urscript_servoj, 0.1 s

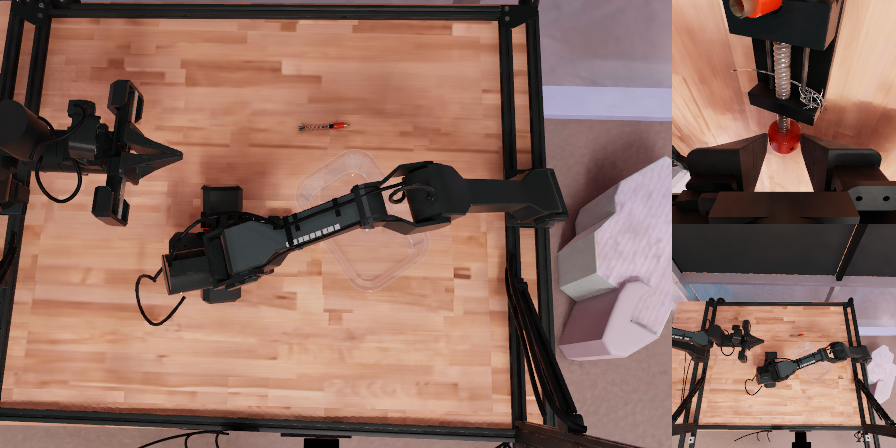R joints 16 138 111 -45 30 7, 533 58 29, 39 -42 -82, 2 90 -44, 32. Camera 319 288 1104, 1 -23 -97, -100 -3 0
servoj([0.2711, 2.4128, 1.9442, -0.7863, 0.5259, 0.1145])
rq_move(153)

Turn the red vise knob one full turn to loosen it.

servoj([0.1582, 2.3167, 1.8301, -0.6864, 0.1749, 0.1082])
rq_move(189)
